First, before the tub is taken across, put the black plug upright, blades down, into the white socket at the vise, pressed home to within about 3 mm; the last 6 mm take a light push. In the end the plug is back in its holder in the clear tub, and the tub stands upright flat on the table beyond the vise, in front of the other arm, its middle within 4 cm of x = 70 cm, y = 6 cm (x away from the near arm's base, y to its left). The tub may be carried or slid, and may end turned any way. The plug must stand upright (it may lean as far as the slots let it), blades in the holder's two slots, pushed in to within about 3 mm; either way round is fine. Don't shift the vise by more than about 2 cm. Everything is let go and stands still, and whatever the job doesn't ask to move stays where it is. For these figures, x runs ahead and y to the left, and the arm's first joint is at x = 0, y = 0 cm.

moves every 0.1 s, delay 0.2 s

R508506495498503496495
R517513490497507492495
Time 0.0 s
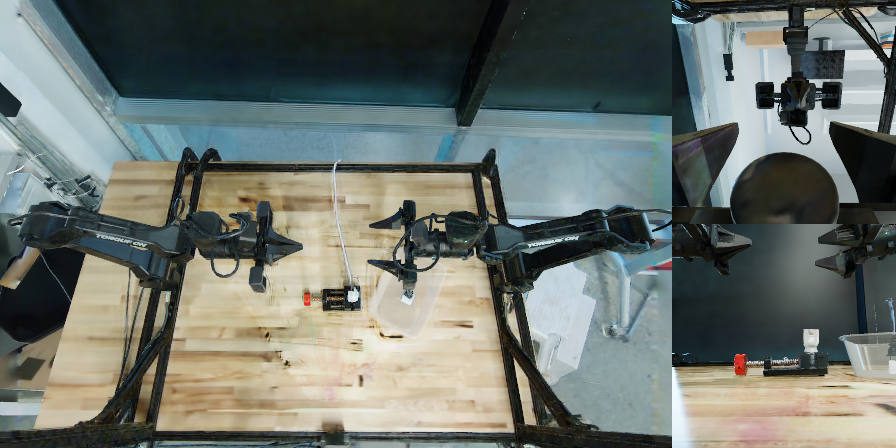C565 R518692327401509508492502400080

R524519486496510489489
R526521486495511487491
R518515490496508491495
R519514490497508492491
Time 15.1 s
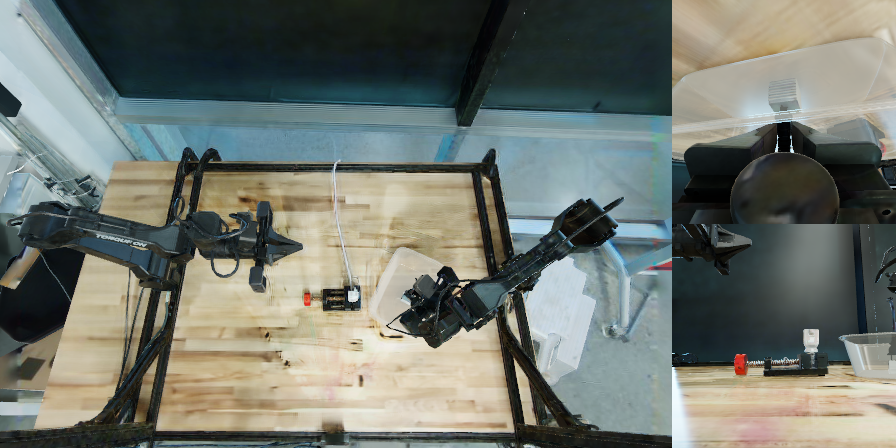C565 R545748316450574545435502424013

hold
hold
R501501500500500500515
R501500500500500500515
R500501500500500499512
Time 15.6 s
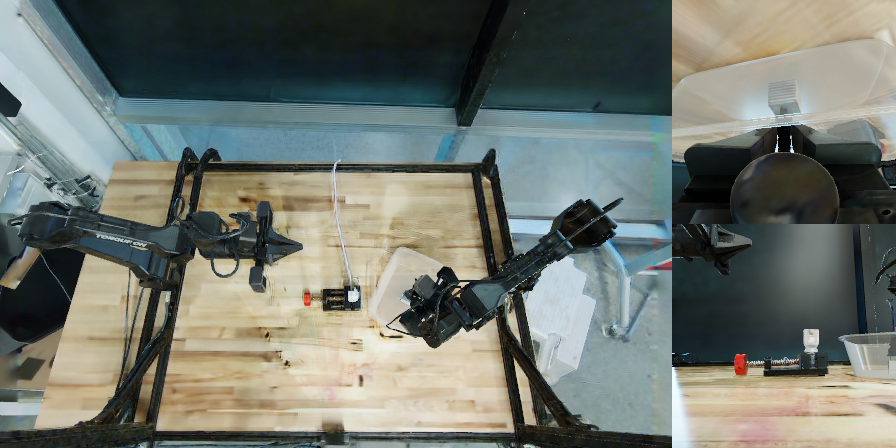C565 R545748316450574545435502424013

hold
hold
hold
hold
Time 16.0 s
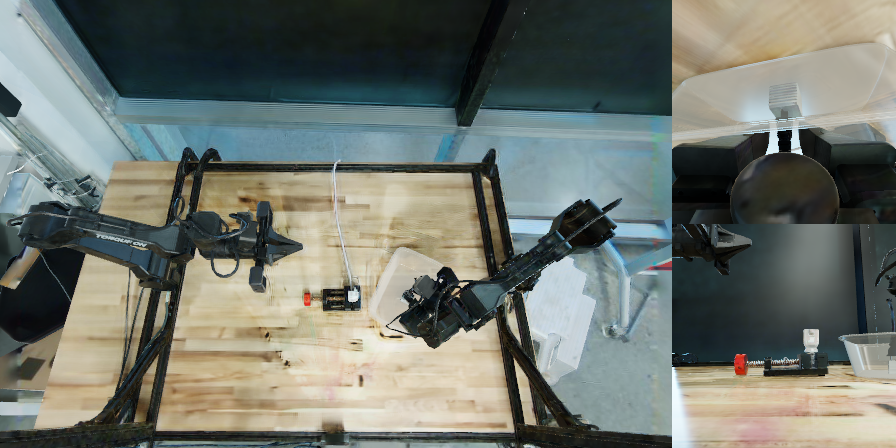C565 R545748316450574545435503424026

R505491495500500501507
R511482491500500501507
R515476489495498501500
R516474489490495501500
R514481504485492501500
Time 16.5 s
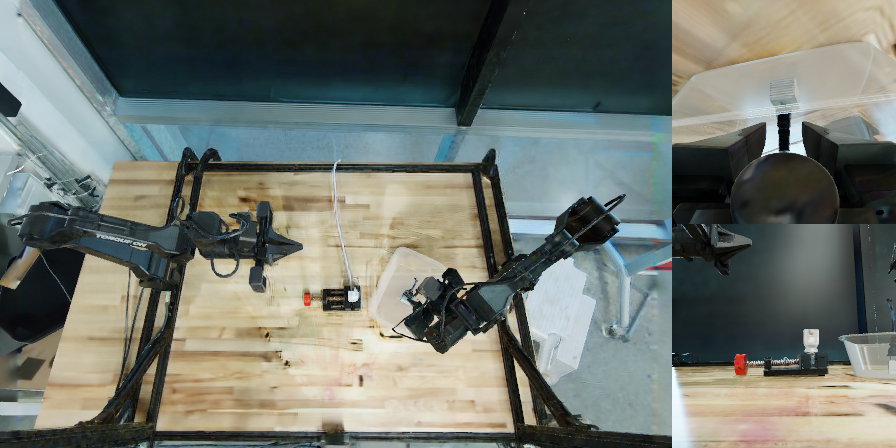C565 R548744314449574544436501423032

R512487519483491501500
R509495529483490501500
R506497531483490502500
R506499532483490501500
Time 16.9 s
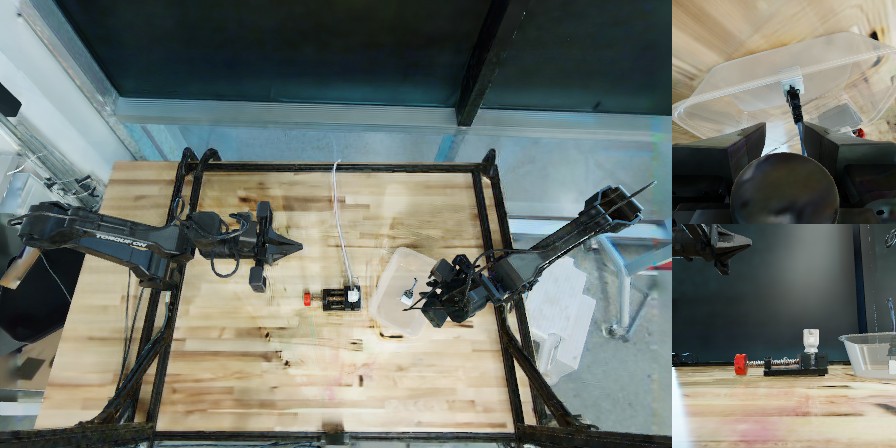C565 R553737318445580523443484419032

R506498530483490501500
R504498518489494501500
R502498515491495502500
R503499517491495501500
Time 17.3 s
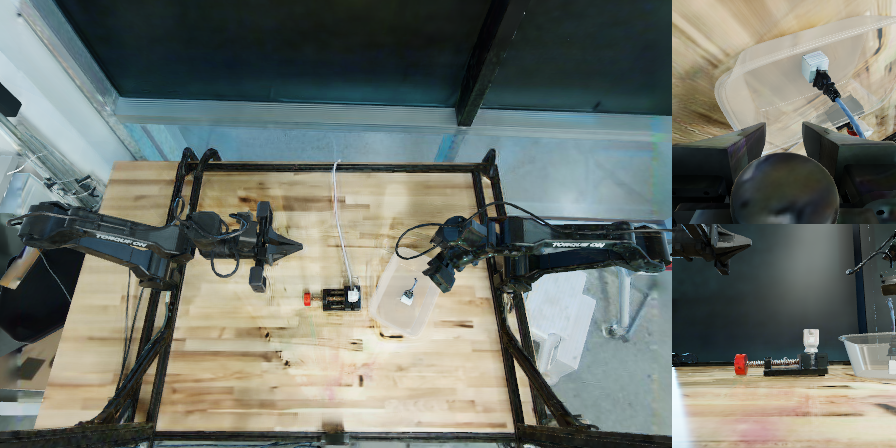C565 R555737330442582497455465418032

R503498517490494501500
R502499511492495500500
R501501509494497501500
R501503507495497501500
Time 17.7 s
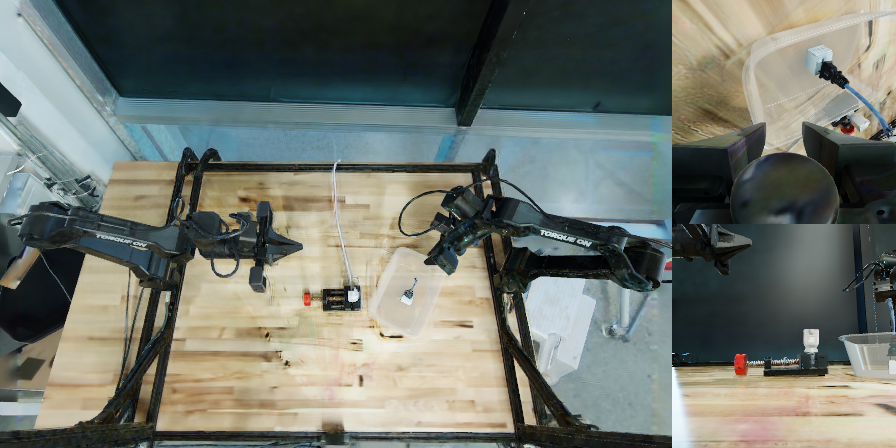C565 R556737337442580483460454421032

R501504507496498500500
R501503506497498500500
R501502505497498501500
R501503504496498501500
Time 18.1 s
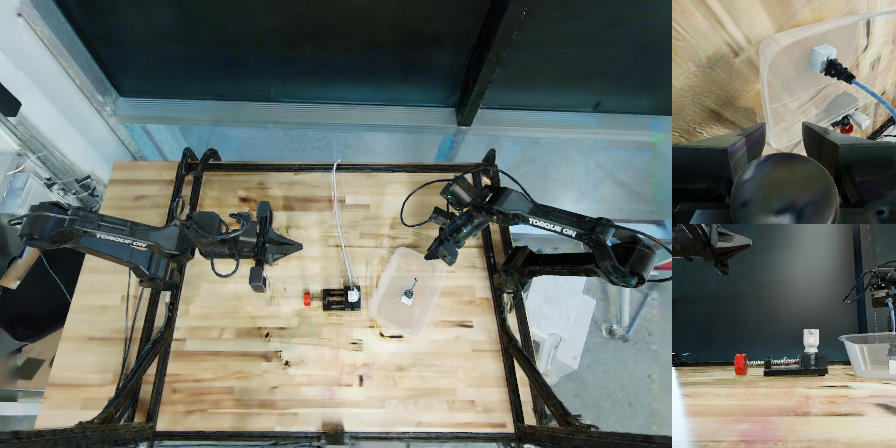C565 R557738340443578476463449423032

R500503504497498500500
R500502504498499500500
R500501502
hold
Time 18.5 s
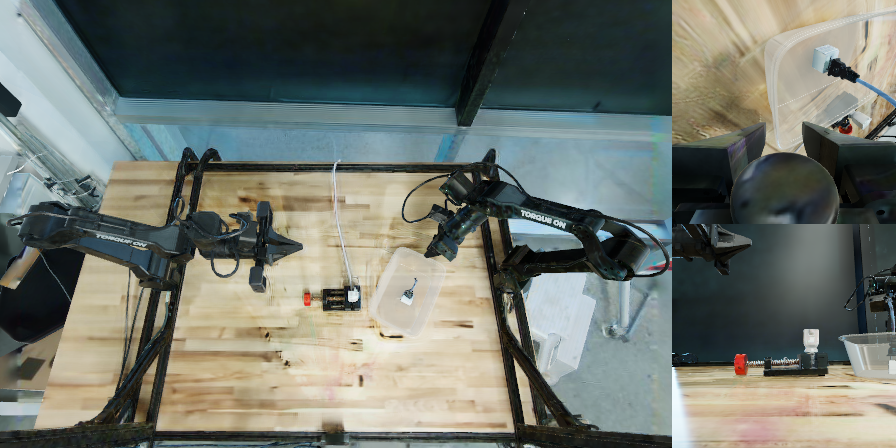C565 R557739341443577471465445424032

hold
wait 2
R497506499
R496513497
R495514497500500500495
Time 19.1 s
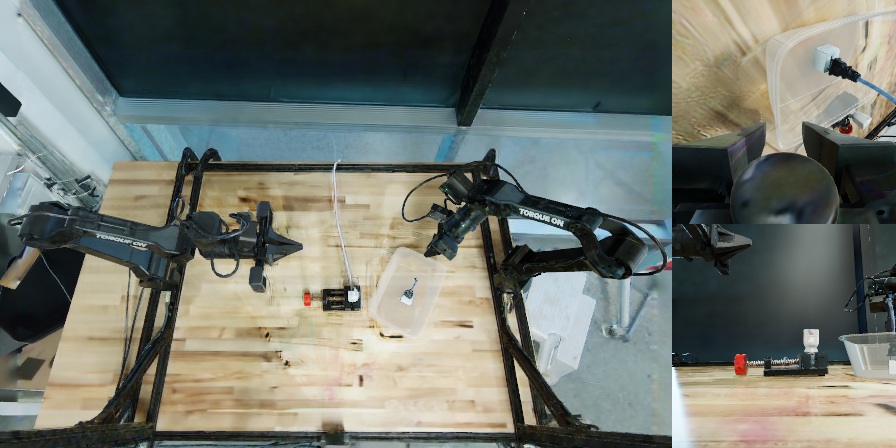C565 R557740342443577471465445424032

R495511498500500500495
R496509497500500500488
R496509497500500500490
R498505499500500500476
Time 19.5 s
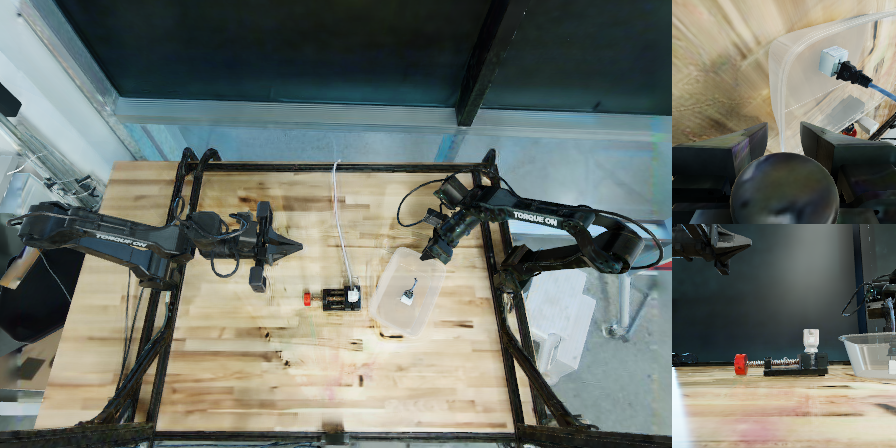C565 R555744341443576471465445424027

R499501500500500500481
R500500500500500499492
R500500500500500500495
R500500500500500500495
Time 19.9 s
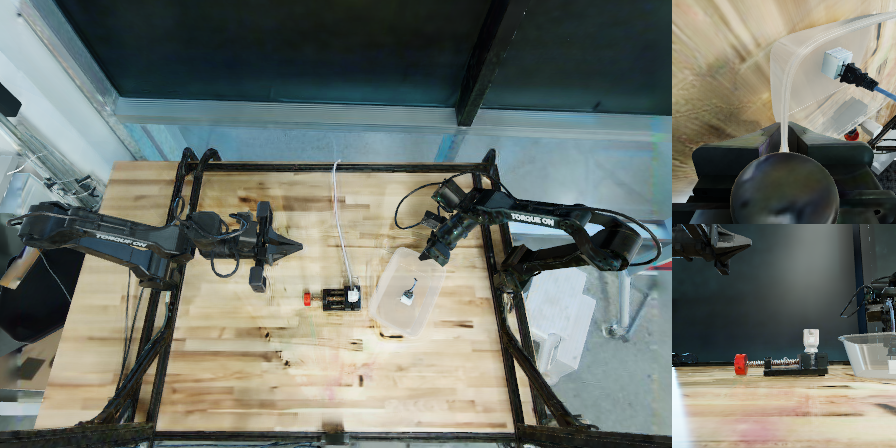C565 R554746340443576471465445424006

R501501500500500500495
R500496500
R500492500
R500487500
R500483500
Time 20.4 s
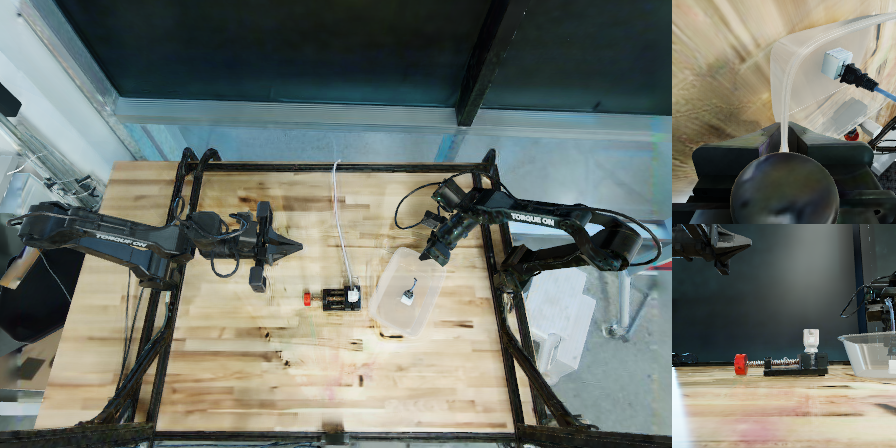C565 R554745340443577471465445424006

R500489500
R499496500
hold
hold
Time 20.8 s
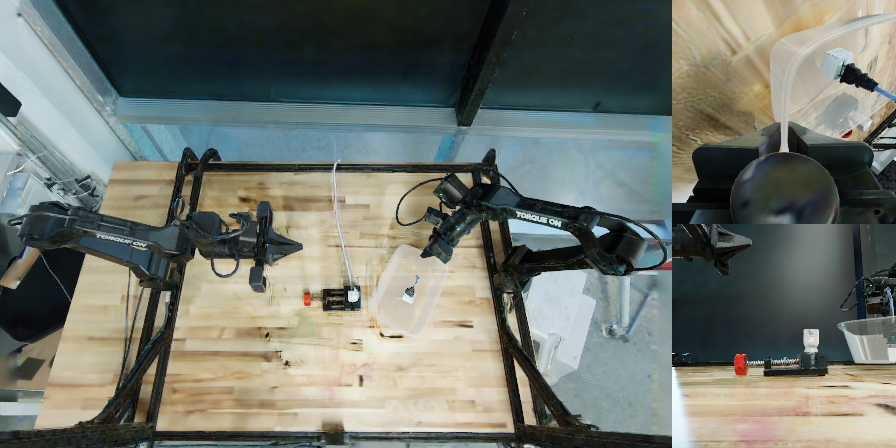C565 R554741340443577471465445424006

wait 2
R499496499
R498493497
R495491489500503500496
R493491482500506500496
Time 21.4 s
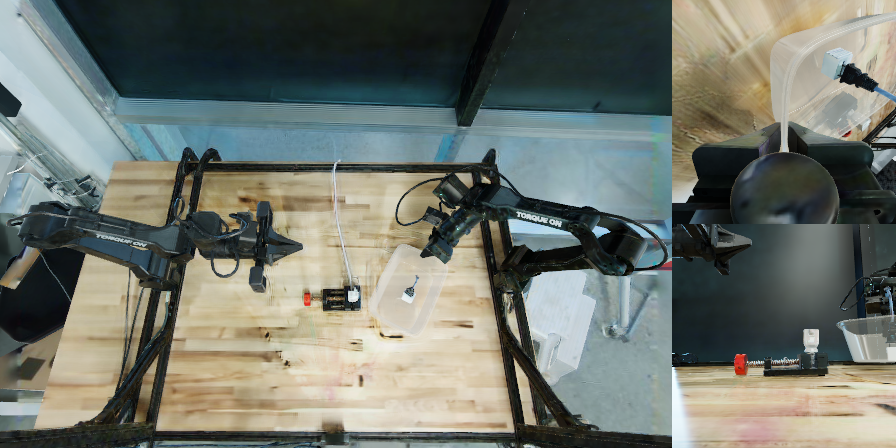C565 R554740340443577471465445424006

R489490475500508500496
R486490471500509500496
R490493480500506500496
R490495480500507500496
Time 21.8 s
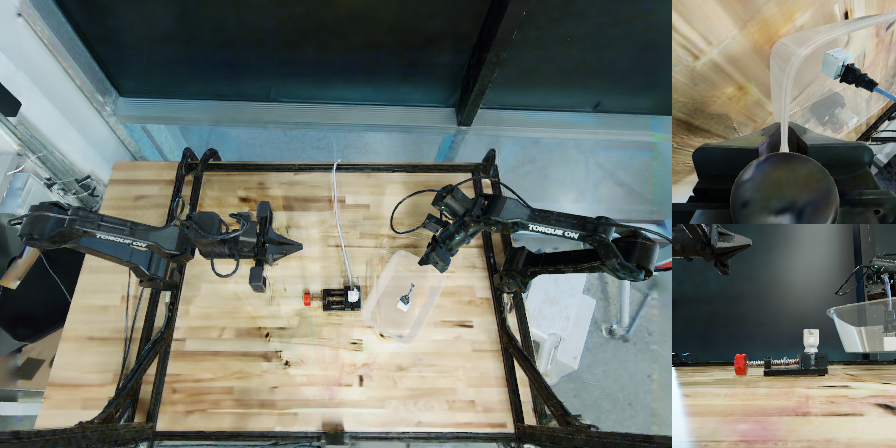C565 R551736332441577475459445427006

R486493475500508501496
R484492470500510501496
R482493472500510500496
R480494471500509500496
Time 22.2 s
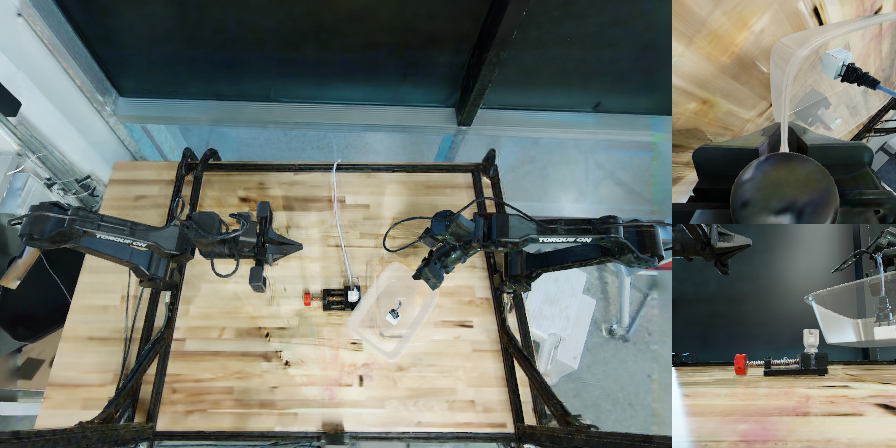C565 R546734322439577482452445432006

R479494470499510500496
R487496480500507501496
R484497482500507501496
R479498479500508500496
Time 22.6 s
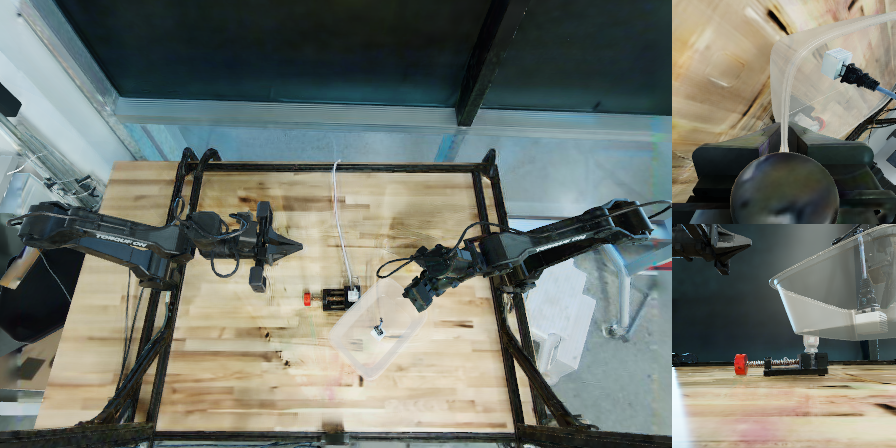C565 R539731311437577489444445438006

R475496473499510501496
R484497483500507501496
R481499485500507500496
R474499483500508500496
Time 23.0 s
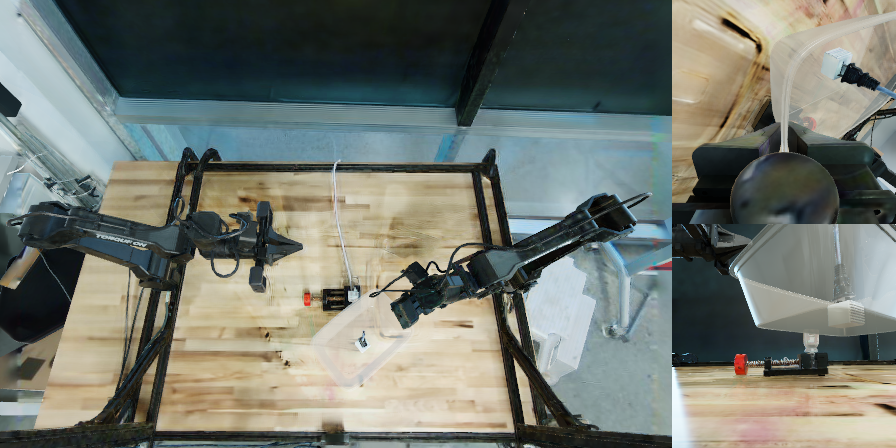C565 R532731302435576496438445444006

R469498479500510500496
R480498487500507500496
R479500491500507500496
R471501491500509501496
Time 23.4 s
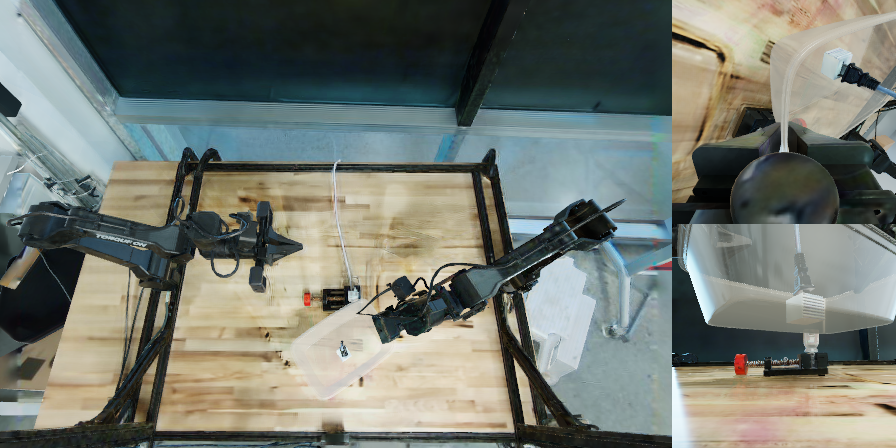C565 R523730296436576503432445451006

R464499489499511501496
R476499493499508501496
R476500498500507500496
R470501501500509500496
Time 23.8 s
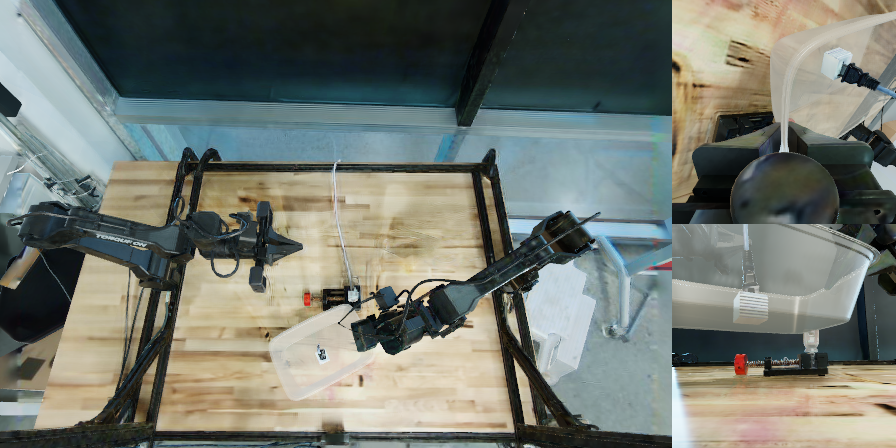C565 R513731292436576511427445460006

R463500502500511500496
R476500501500507500496
R477499506500507500496
R471500510500510500496
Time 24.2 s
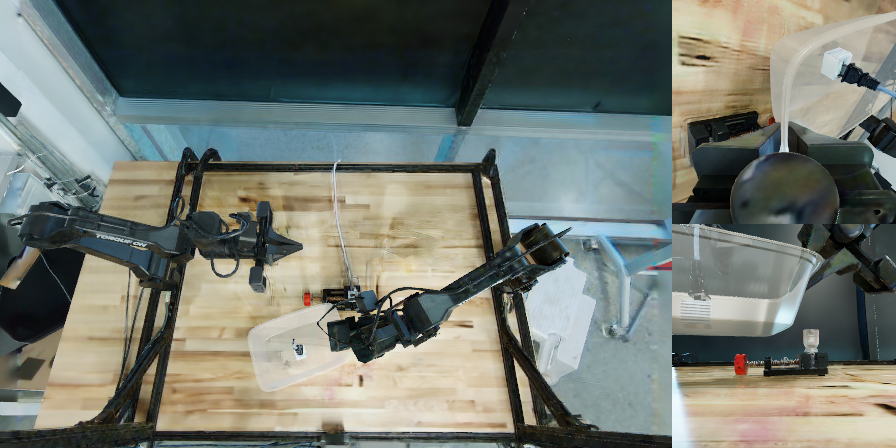C565 R501731292438576518423445469006

R465501513500512500496
R466502515500512501496
R468504517500511501496
R469505518500511500496
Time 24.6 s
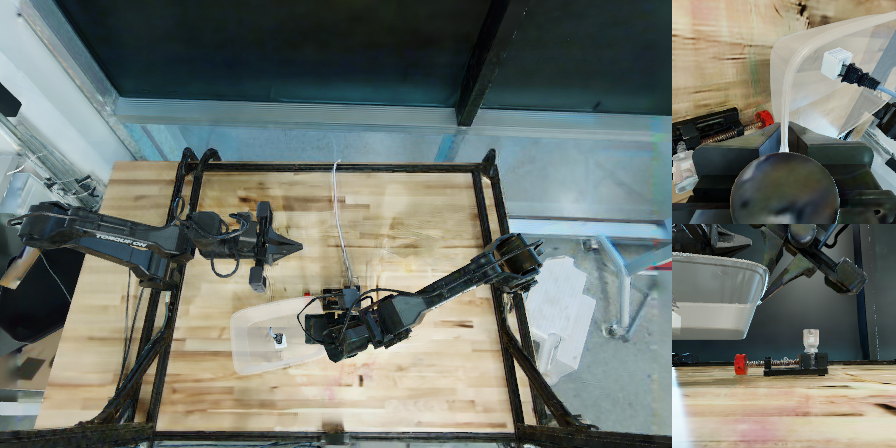C565 R490732296441576527419445479006

R471507519500511500496
R472510521500511500496
R480508516500508501496
R483508514500507500496
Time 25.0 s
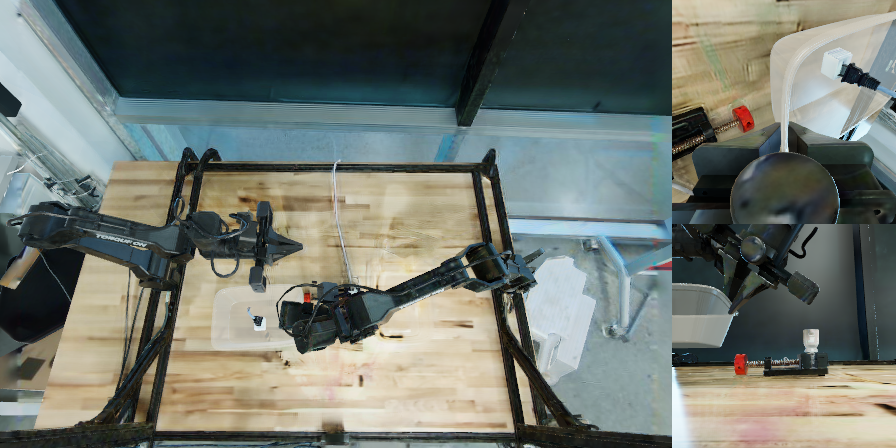C565 R479735303446576535417445491006

R484508512500506500496
R487506509500505500496
R491507508500504501496
R492508505500504501496
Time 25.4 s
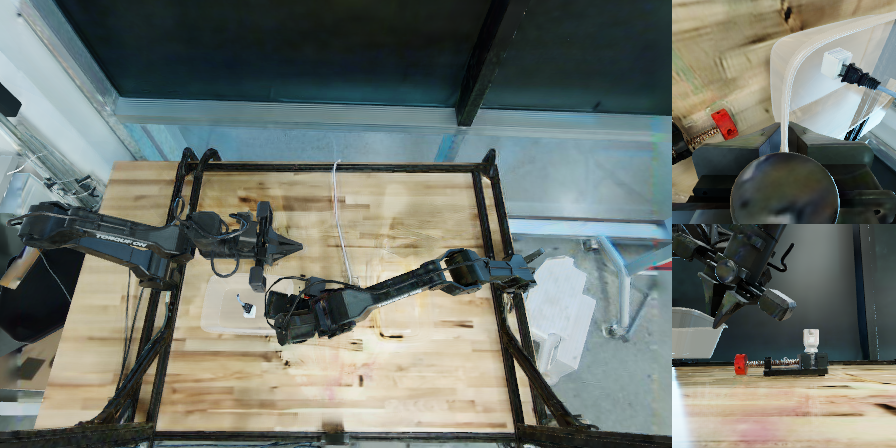C565 R472739309450576540416445499006

R494506503
R497506502
R499507502
R500508501
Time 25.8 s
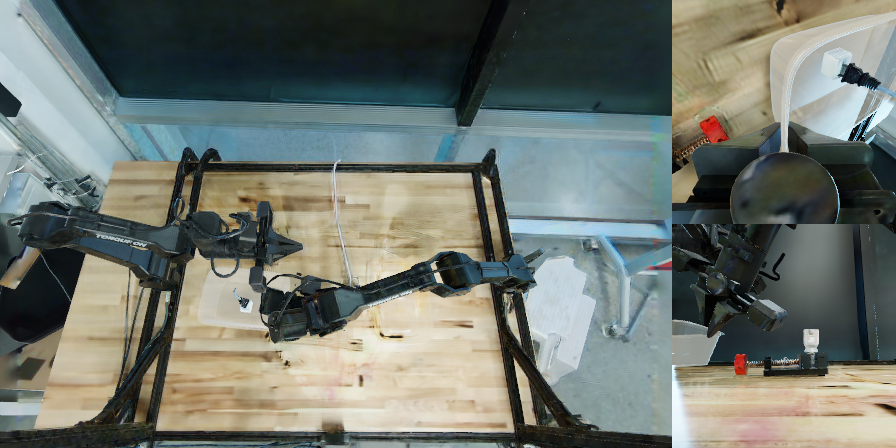C565 R470742310451576543417445503006

R499506501
R500503501
R500504501
R500506500
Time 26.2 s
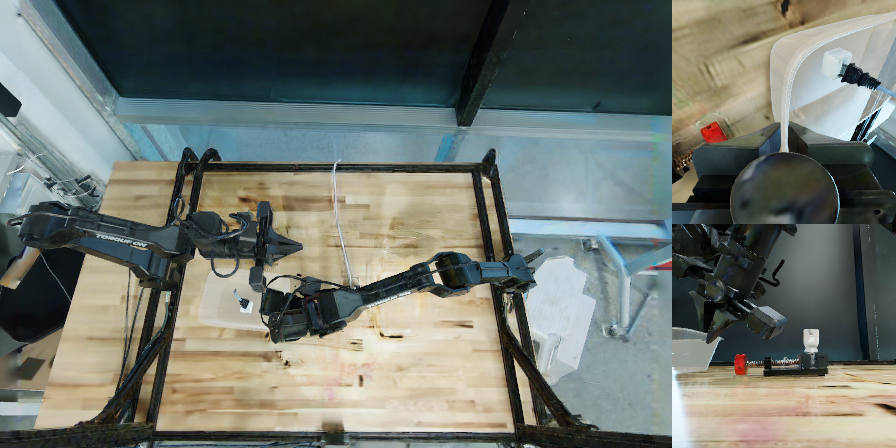C565 R470744311451576543417445503006

R499506500
R500504500
hold
hold
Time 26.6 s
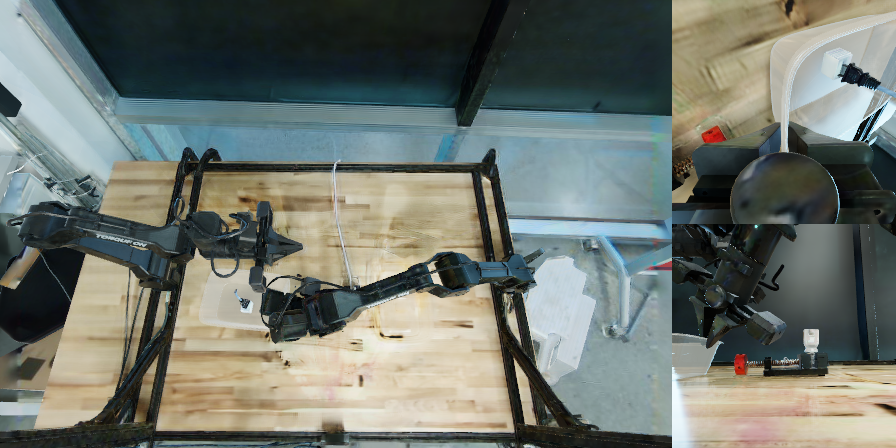C565 R469746311451576543417444503006

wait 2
R500500500500500499520
R500500500500500499520
R500500500500500500515
hold
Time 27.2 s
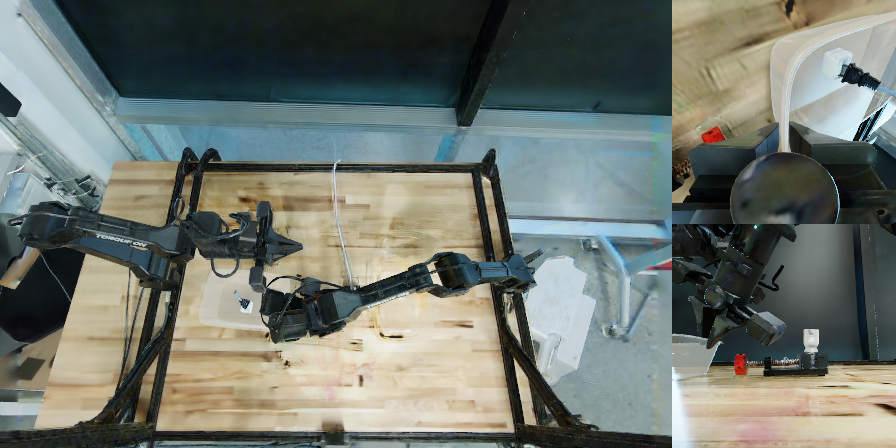C565 R469746311451576543417445503015

hold
hold
hold
R504492498
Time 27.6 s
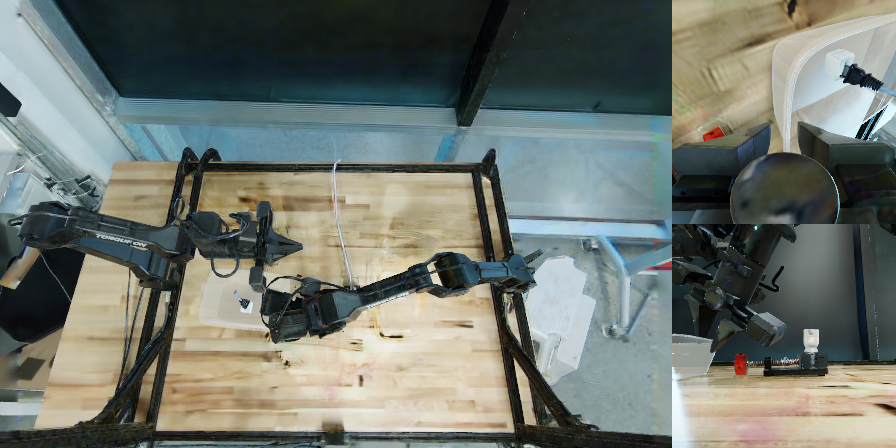C565 R470747311451576543417445503024

R507485494
R513478492500500501505
R517476491500500501505
R520476491500500500505
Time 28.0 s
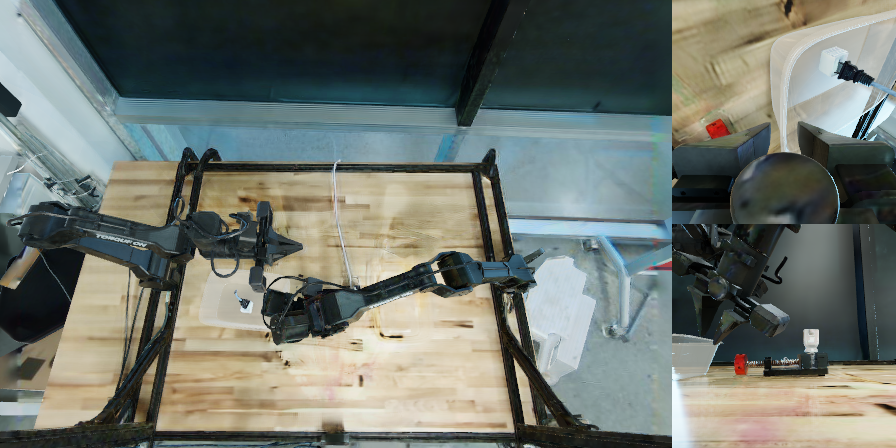C565 R471742309451576543417445503024

R520477491
R512487495
R504497498
hold
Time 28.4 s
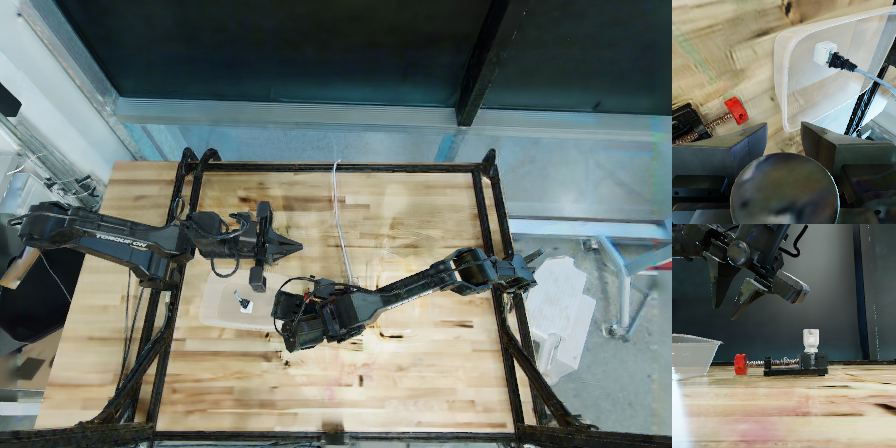C565 R478733306451576543417444503029

hold
hold
hold
hold
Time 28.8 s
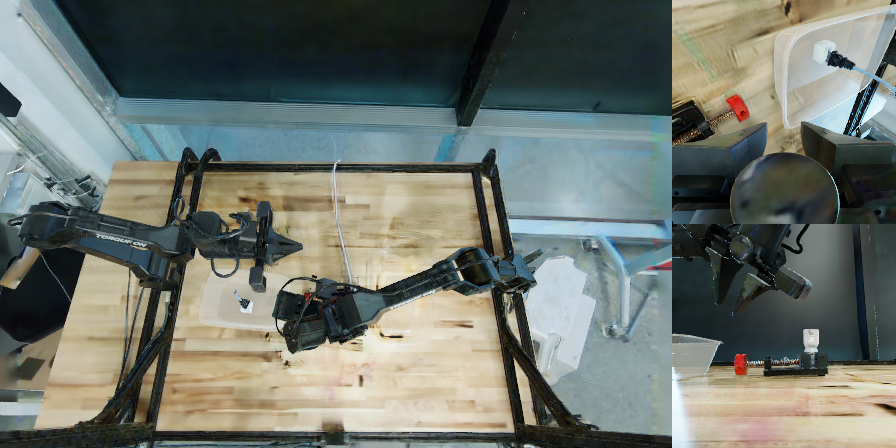C565 R479732306451576543417444503030

hold
hold
hold
hold
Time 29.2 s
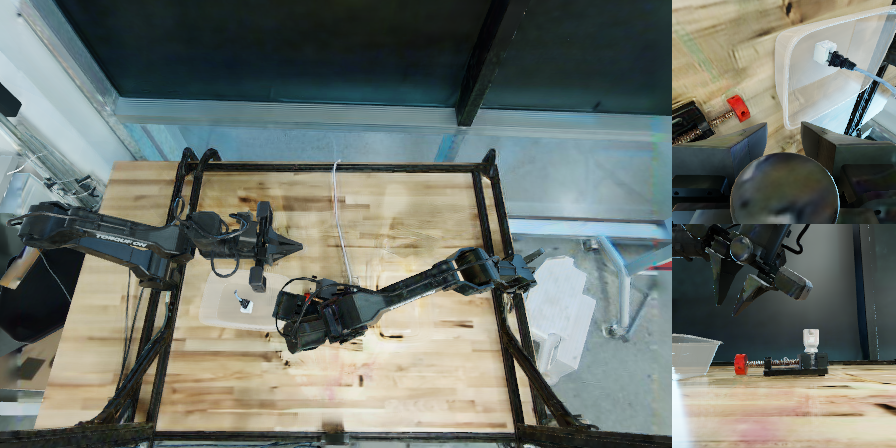C565 R479733306451576543417444503030

hold
hold
hold
hold
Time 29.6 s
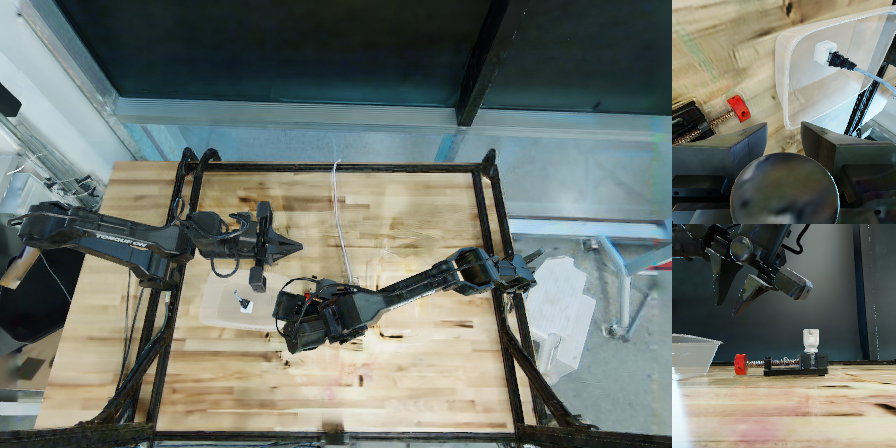C565 R479733306451576543417444503030

hold
hold
hold
hold
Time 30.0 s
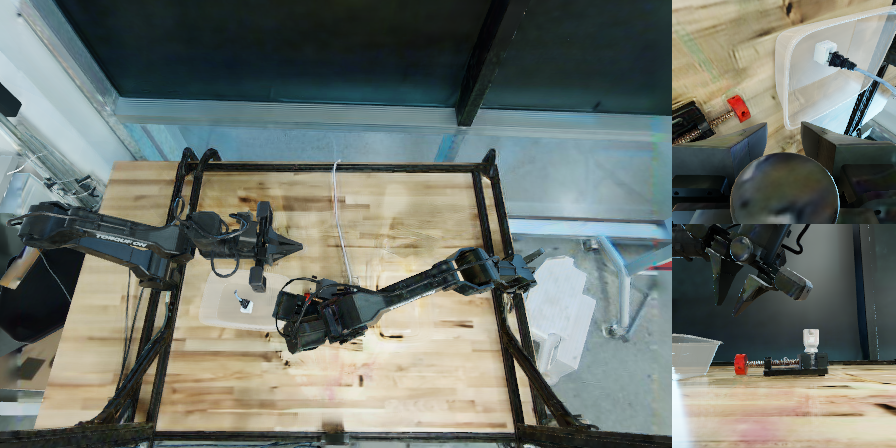C565 R479733306451576543417444503030

done
